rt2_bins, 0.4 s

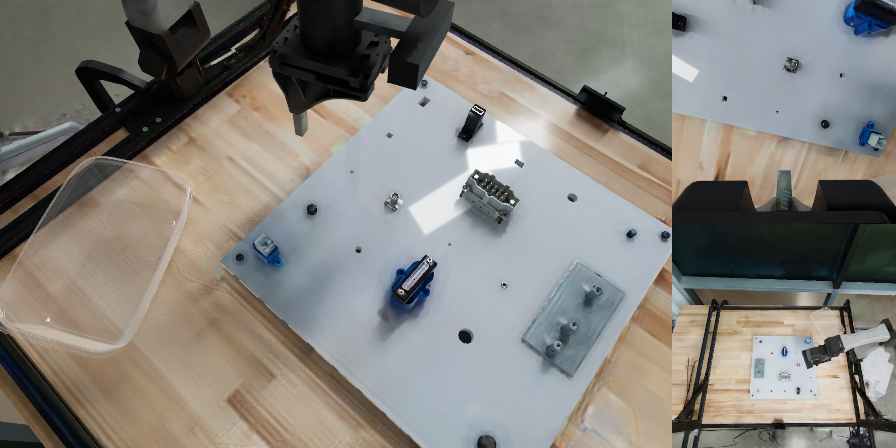R 217 25 129, 10 -7 -99, 29 -95 10, 13. Camera 487 -211 534, -30 33 -89, 74 67 0

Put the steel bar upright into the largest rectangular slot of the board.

0 142 173 128 124 120 113 255
